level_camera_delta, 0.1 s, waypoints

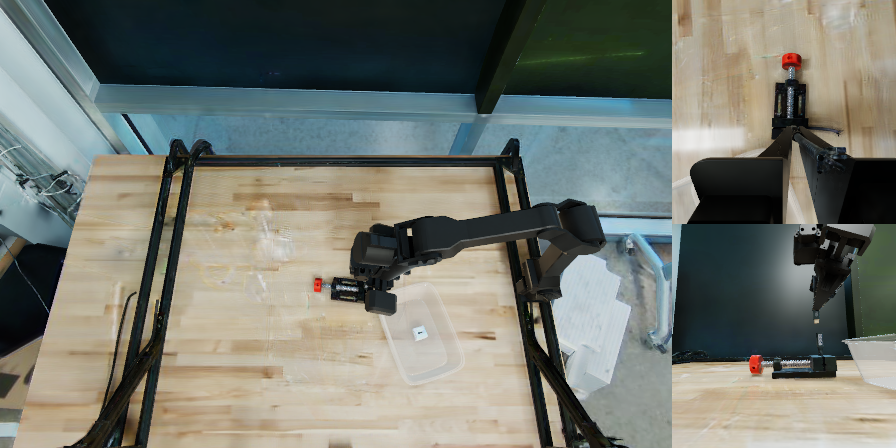R 71 912 295, -38 92 3, 9 0 100, 5. Camera 1039, 0 91 42, 100 0 0

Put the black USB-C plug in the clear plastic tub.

R499500500500500500495
